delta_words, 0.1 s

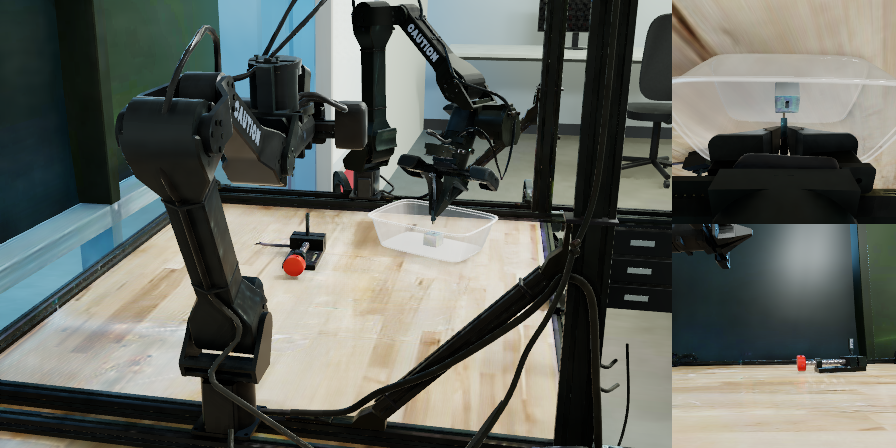R 181 423 1437, -33 84 -43, 81 2 -59, 6. Camera 489, 0 30 95, 100 0 0

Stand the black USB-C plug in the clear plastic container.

R left 1 down 4 away 1 tipaway 0 close 6
